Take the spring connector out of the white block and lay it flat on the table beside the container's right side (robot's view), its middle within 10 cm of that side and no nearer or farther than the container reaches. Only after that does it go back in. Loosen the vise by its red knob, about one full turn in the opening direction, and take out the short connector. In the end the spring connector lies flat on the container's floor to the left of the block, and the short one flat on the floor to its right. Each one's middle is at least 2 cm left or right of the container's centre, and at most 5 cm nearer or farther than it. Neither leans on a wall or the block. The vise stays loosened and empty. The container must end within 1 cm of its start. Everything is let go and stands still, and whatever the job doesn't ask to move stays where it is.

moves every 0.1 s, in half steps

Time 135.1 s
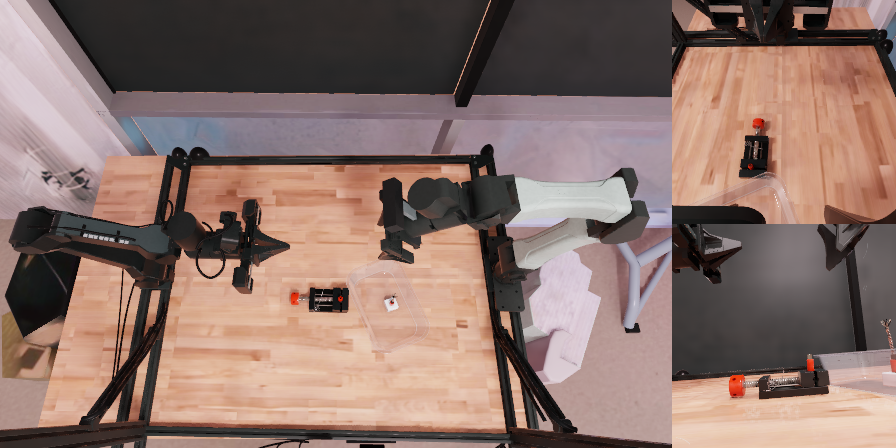C567 R526708329424565502502500600073

R503496488500494506500
R505492478498490510500
R530518457499480512500
R553556436500472508500
R578602418500466502500
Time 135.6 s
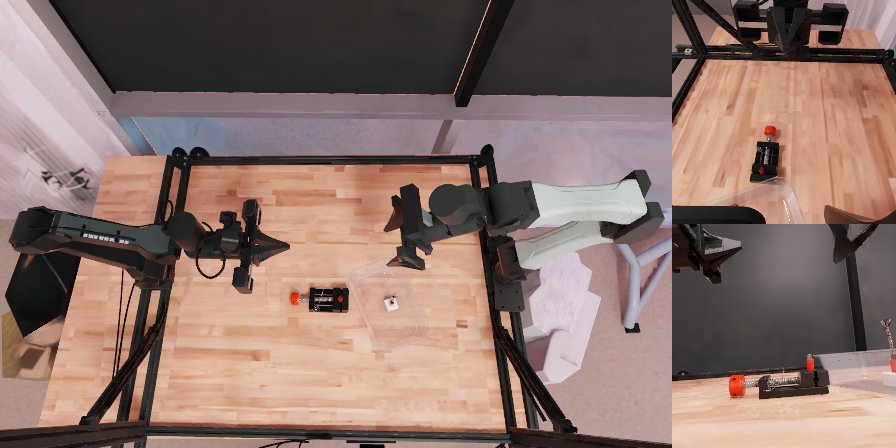C567 R532708323418557495494501600073

R586618412502464498500
R579626430502470502500
R572630449500476504500
R557626481500488504500
R546618498
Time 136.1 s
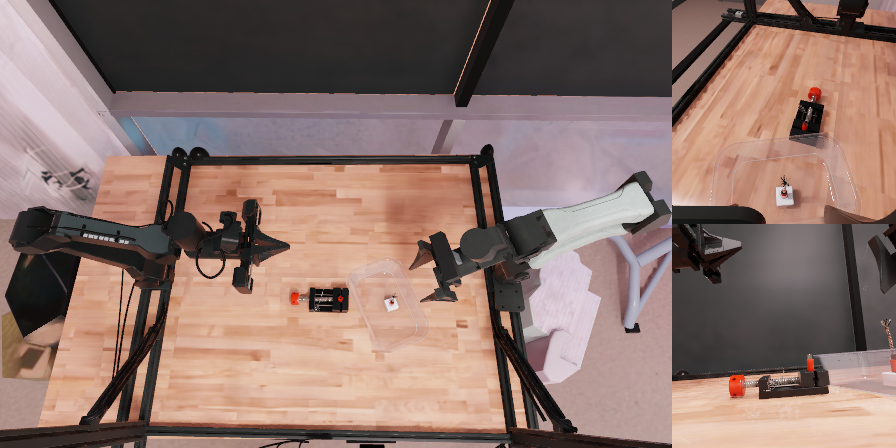C567 R549731312420556479475501597073

R530594507502500498500
R522576509502502496500
R512552507502502494500
R508538506502502494500
R506532504502502494500
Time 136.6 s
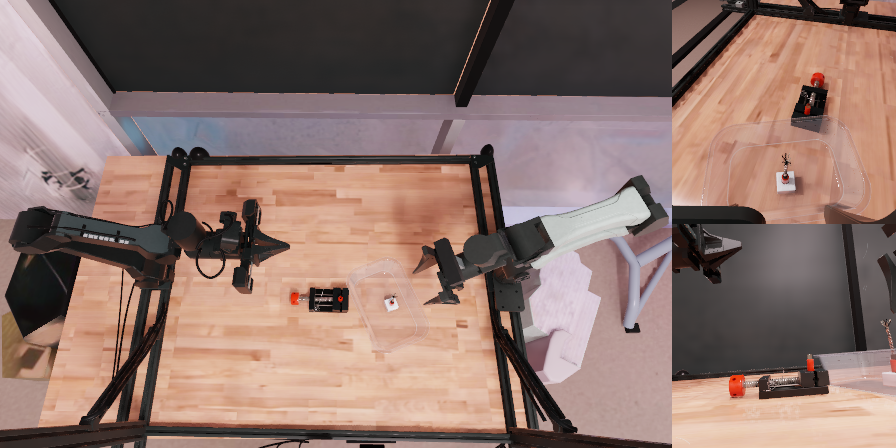C567 R551738312419554479475501597073

R508532504504500494500
R510536506504502492500
R512536507504502490500
R512532507504502490500
R508520506502502494500
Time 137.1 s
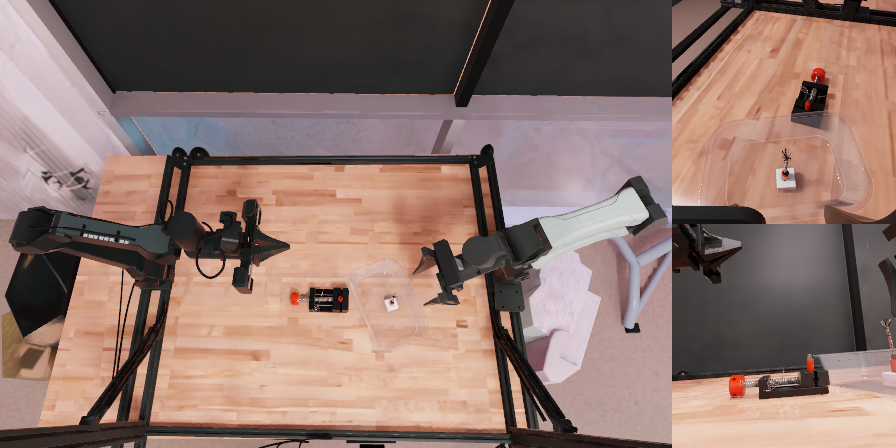C567 R552741312420556479475501597073

R506514504
R504512502
R502506502
hold
hold
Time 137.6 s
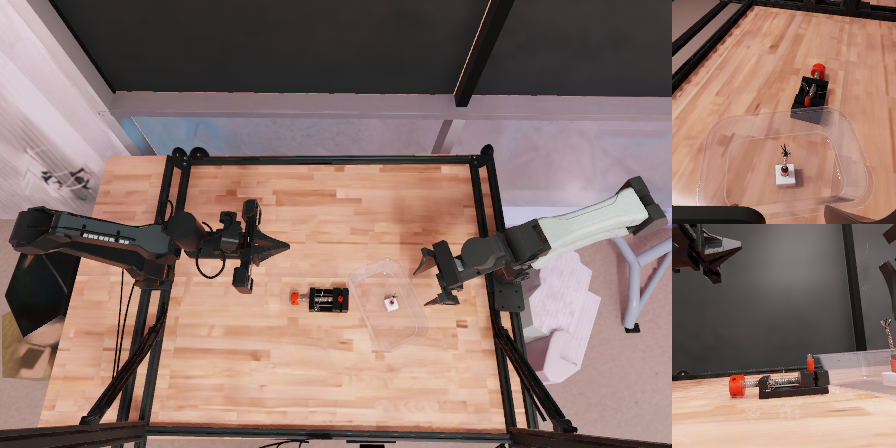C567 R553742312420557479475501597073

R484504497500500504463
R466504492499500512463
R439514487495500518477
R421524483493502524500
R423524483493500524508
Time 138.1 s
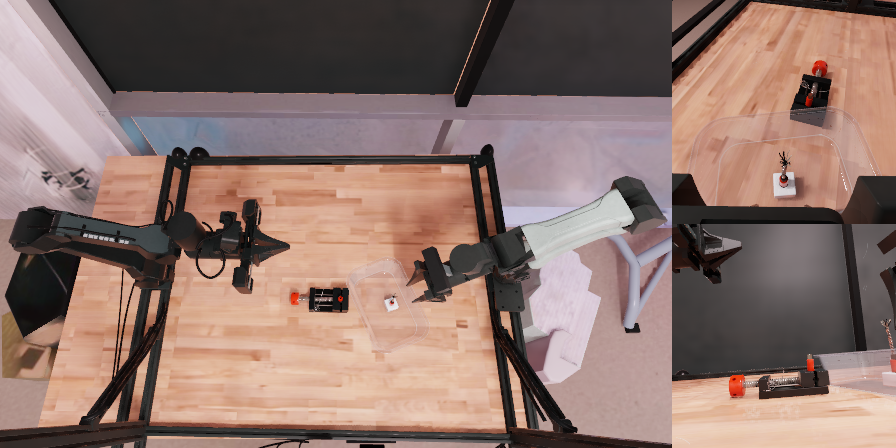C567 R547750311420557480476500597037

R429512483493500526500
R437500485493500528500
R439494485493500526500
R456496490495500520500
R468494493497500514500
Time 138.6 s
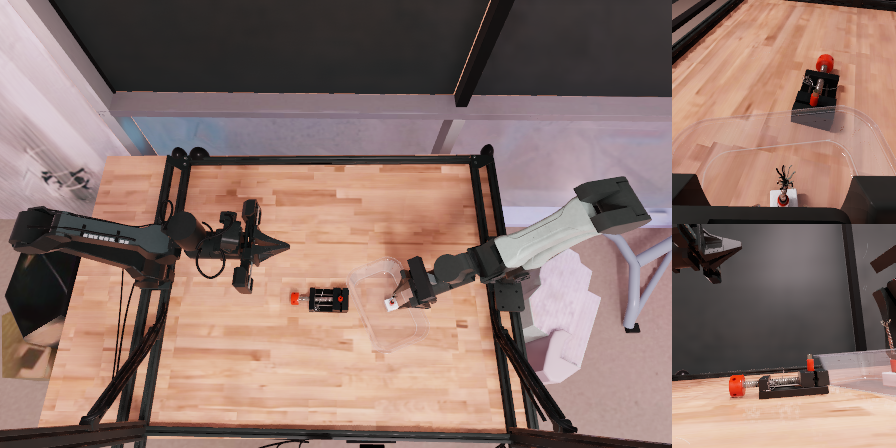C567 R541759309418554479476500597036

R476486495497500514500
R482484497497500512500
R486486499498500508500
R490490498498500506500
R492492500
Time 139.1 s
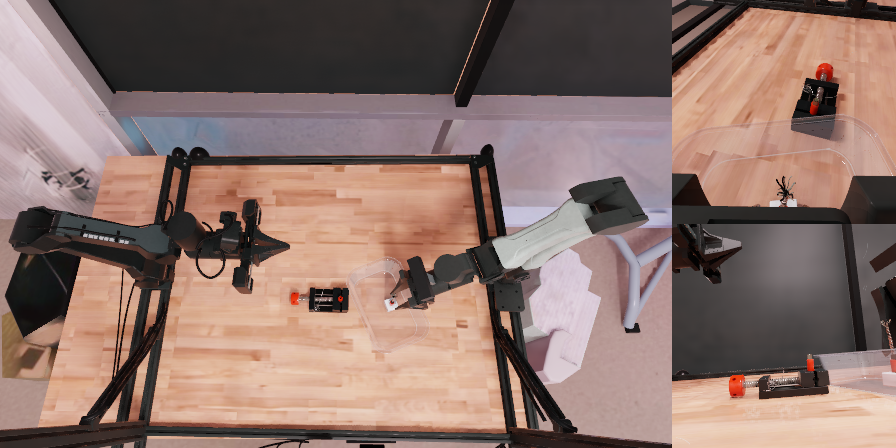C567 R539758309416550479476500597036

R492492500
R494494500
R496496500
hold
hold
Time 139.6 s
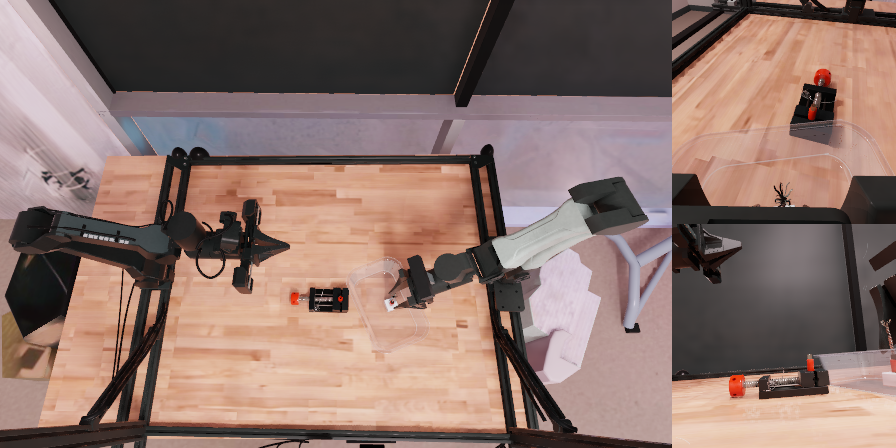C567 R538757309415549479476500597036

hold
hold
R500500498500498498465
R500502498500498498465
R500488498500500498478
R498476498
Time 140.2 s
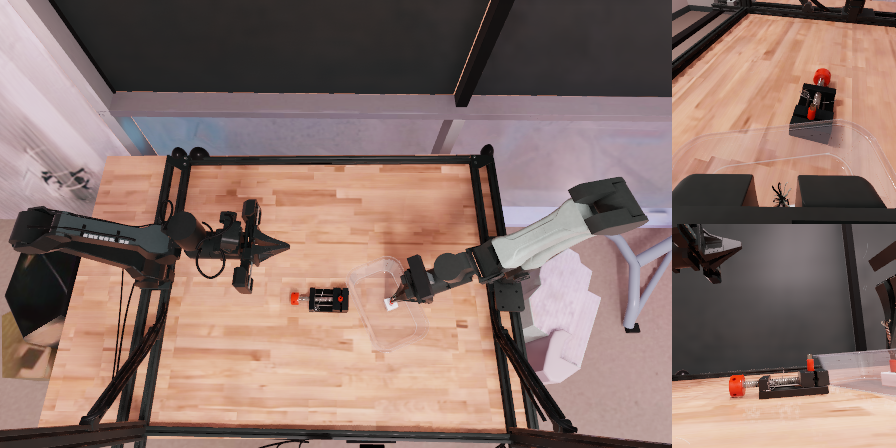C567 R538757309415549479476501597003

R502470498502500496500
R504464498
R508444496502496498498
R512428493502496496498
R516432503503494484498
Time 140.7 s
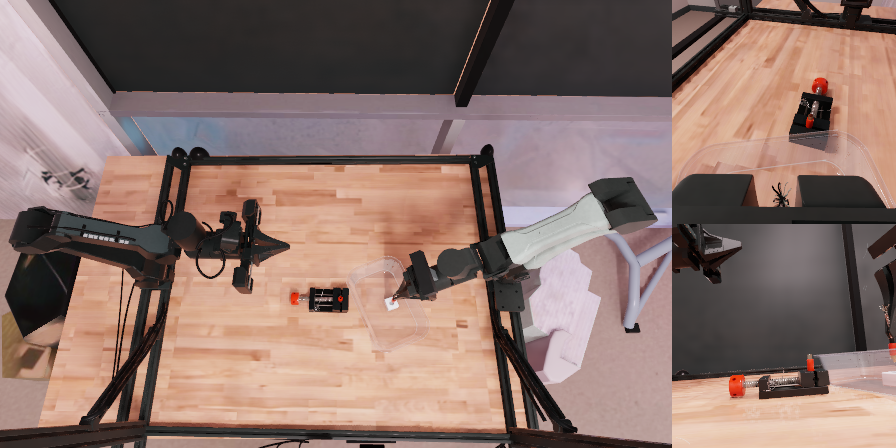C567 R538748309415549479476501597003

R519444515507492472498
R524478549512492443498
R531504575517492421498
R530518597522494405498
R538520600523492397498
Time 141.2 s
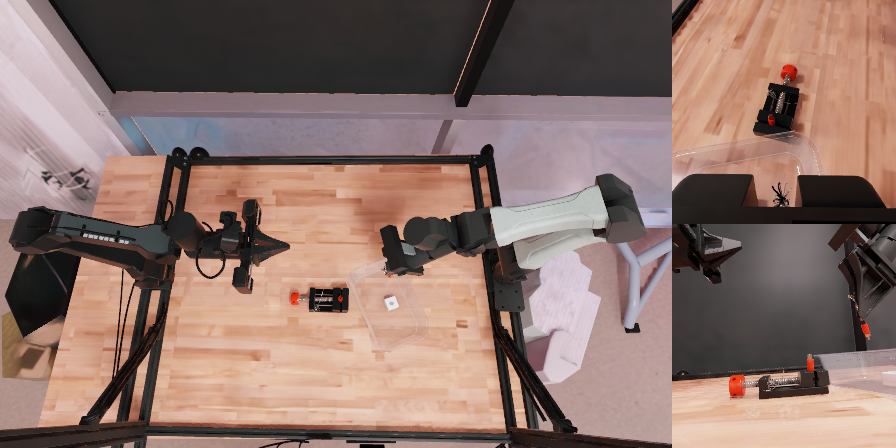C567 R533741324435575487481500598003

R540528598523490395498
R542532596521490395498
R542542588522490399498
R542546588522492401498
R538536582520492411498
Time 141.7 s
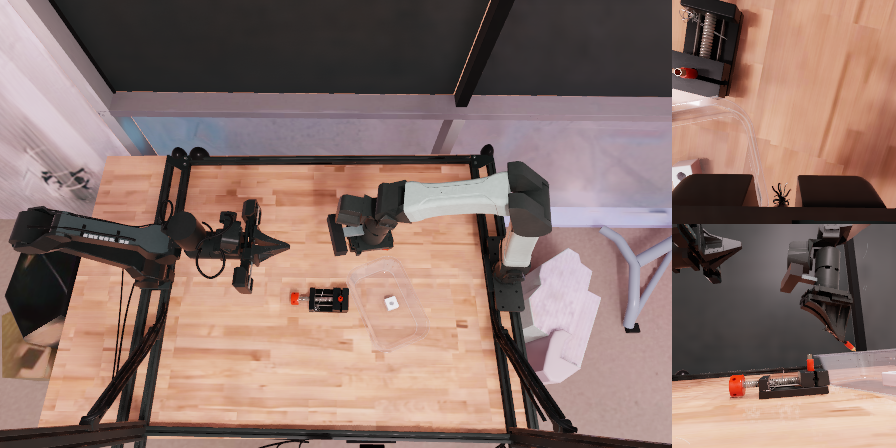C567 R530750342488599496480501598003

R529522579519494421498
R523514563517496435498
R516510551516496447498
R511520534512496461498
R507530522511496470498
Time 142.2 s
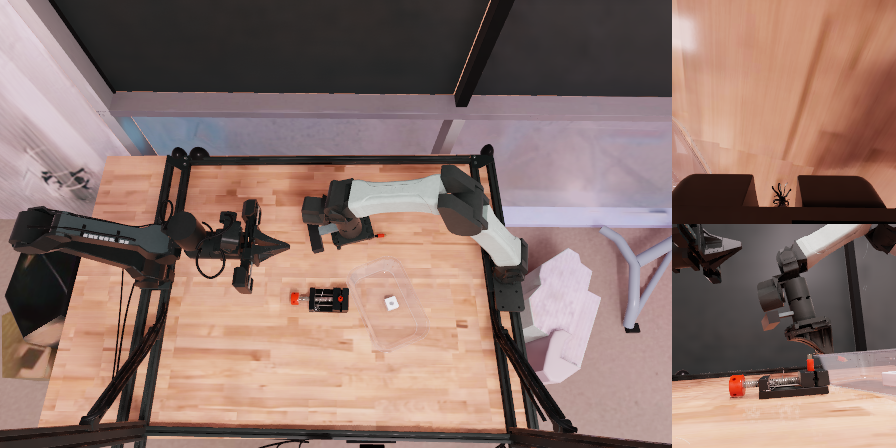C567 R528759352519598503481500598003

R509542512509496476498
R506550506507496480498
R510534502505496484498
R506518500503498488498
R500502502504498496498
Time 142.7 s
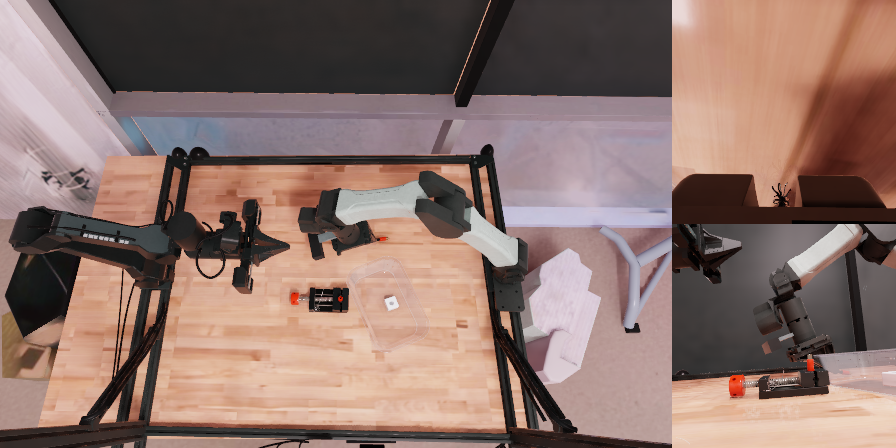C567 R530767353530595504480502598003

R498494502
R496494502
R496494500
R496494500
R496494502
R498494502
R498494502
R502496498
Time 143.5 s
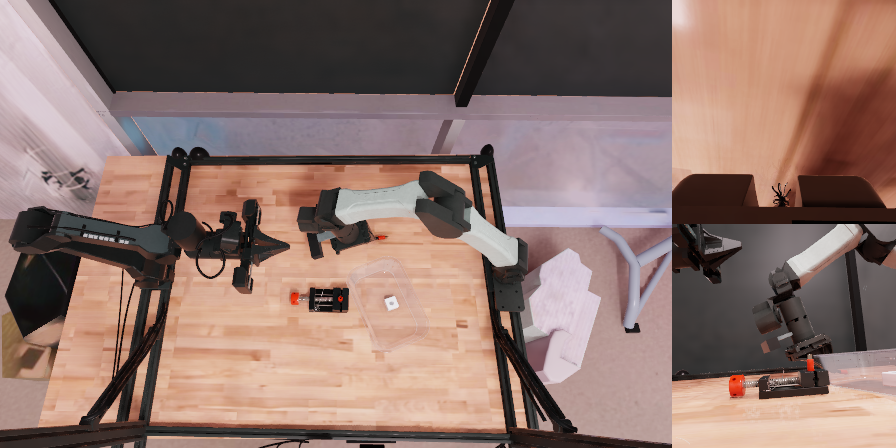C567 R529767354529595506480500598003

R504498498
R506500496
R506500496
R504500498
hold
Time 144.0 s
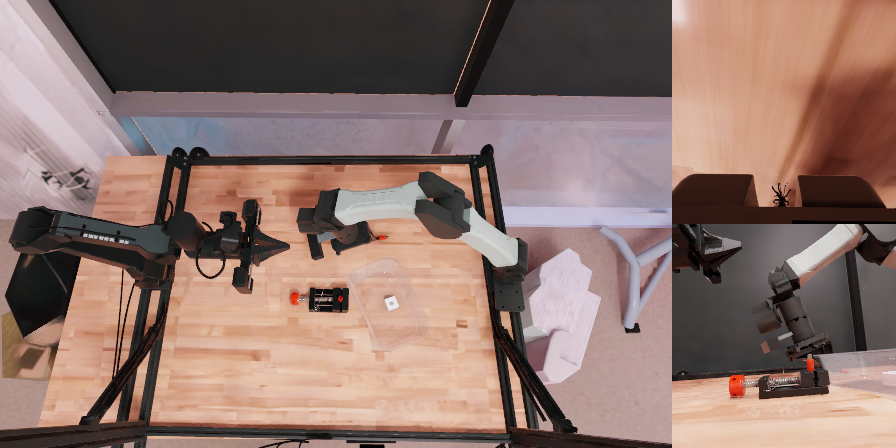C567 R529767354530595506479500598003

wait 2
R496502500500500500520
R494504502500500500520
R488490505504498508517
R482476507509496518500
R480442507515496533500
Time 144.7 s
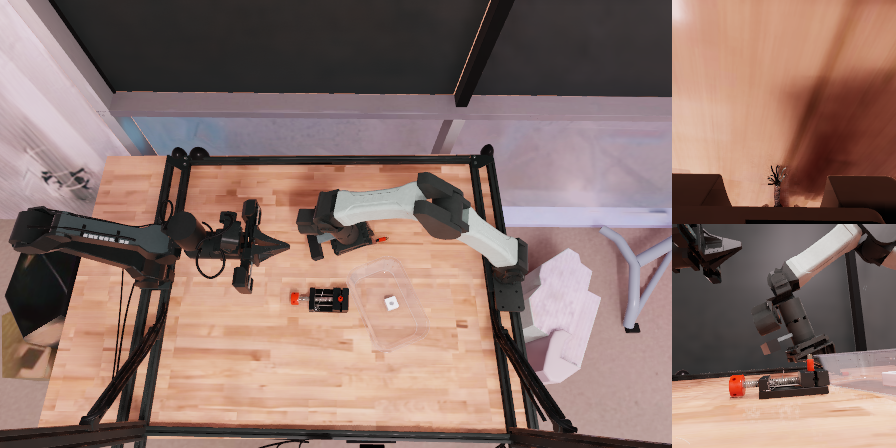C567 R530767354531595508479499598021

R478408507522494551500
R458380490521498575533
R431368473518502593533
R406390450513510604520
R391416435507516608500
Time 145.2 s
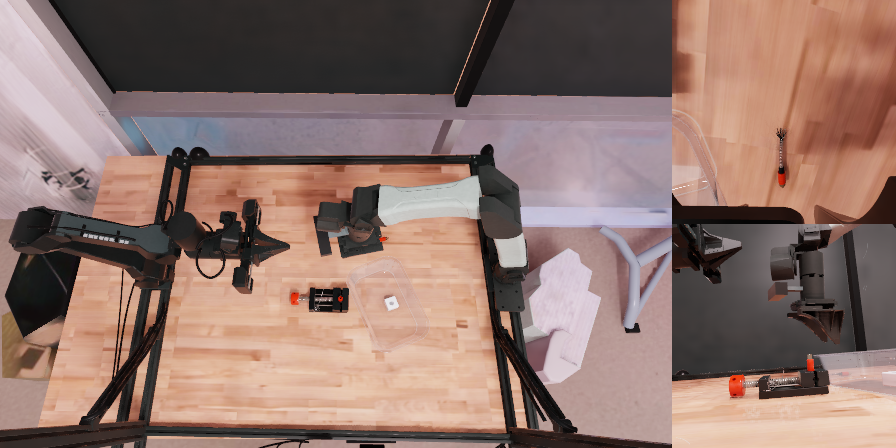C567 R526748348492598518482481596055

R393432431503520606500
R393430433499522608500
R393438429506518602500
R391444423516514597500
R384458409532504581500
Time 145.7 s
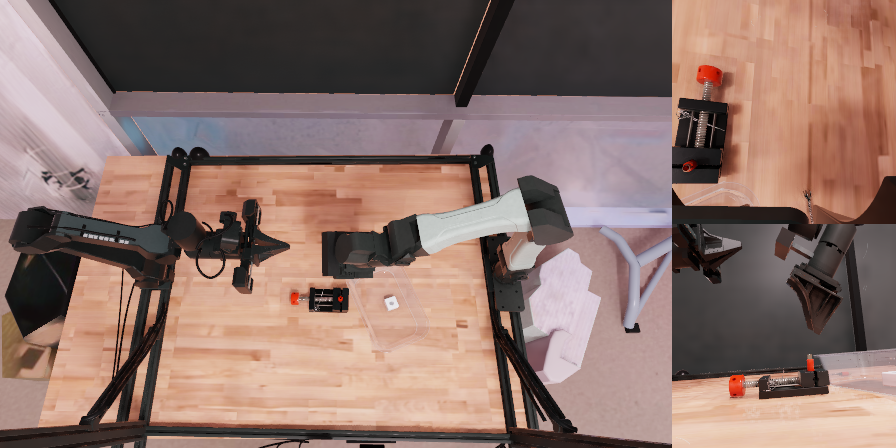C567 R512744331446581525499469595054

R386468403545498566500
R392480411550496550500
R404502422552498536500
R415496438547500530500
R418482446539500530500
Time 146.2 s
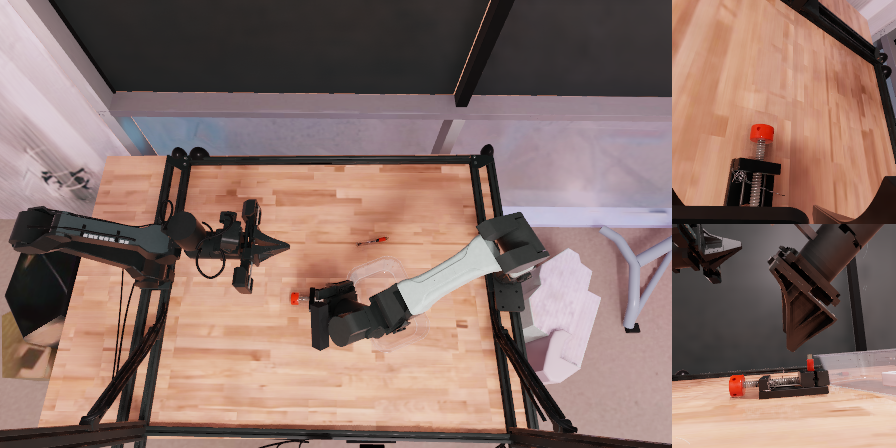C567 R498750310430559540498442581054

R422486461527500529500
R423502477515500525500
R436522495507500518500
R444538500501498512500
R460524506498500510500
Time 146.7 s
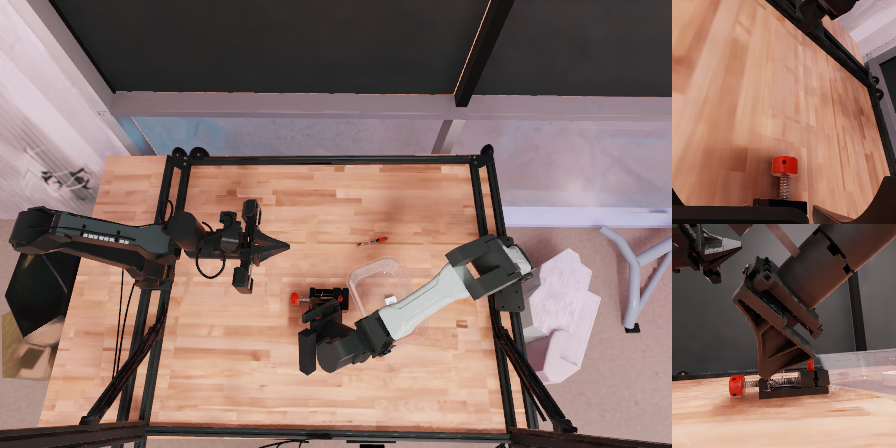C567 R489759305426551544500434575054

R470506509496500510500
R474486505496500510500
R474480503496498510500
R476480503496498510500
R478480503496498510500
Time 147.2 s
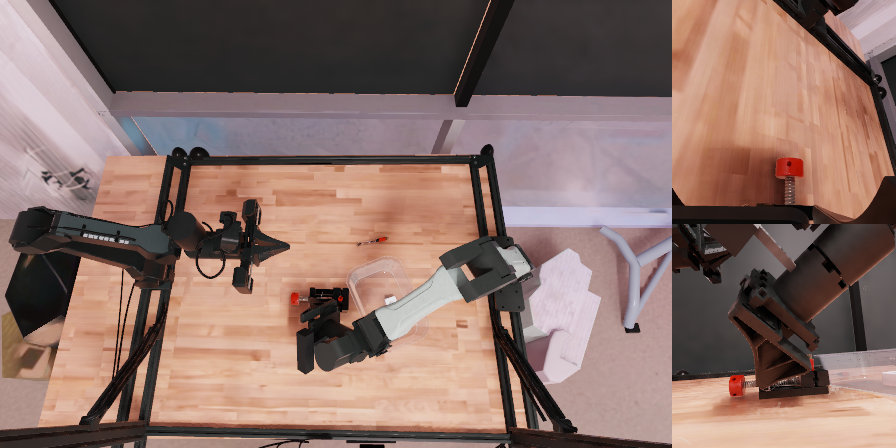C567 R488760305426551545500434575054

R478482503496498508500
R480482503496498508500
R482484503496500506500
R486486499496498506500
R490490494
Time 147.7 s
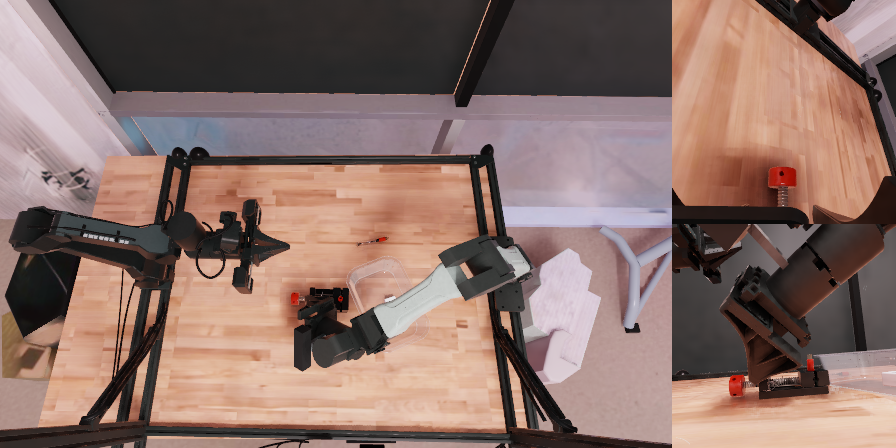C567 R485759306425548545503435576054

R496496494
R500498496
hold
hold
hold
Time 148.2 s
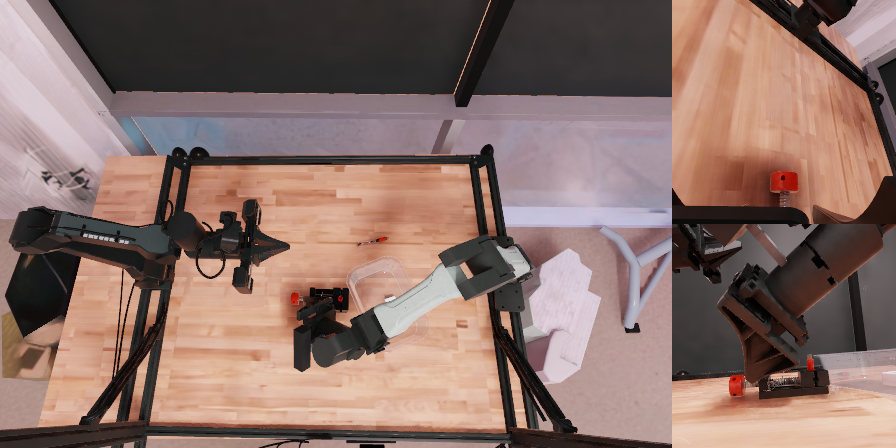C567 R485759306424548543503435576054

hold
hold
R504498502
hold
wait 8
R500496500
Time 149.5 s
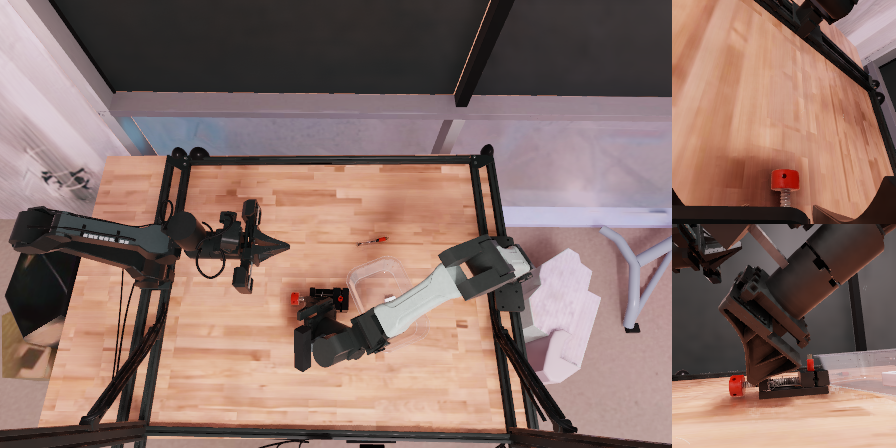C567 R485759306424549543502435576054

R500496498
hold
hold
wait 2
R484504503500500500487
R466508507500498498487
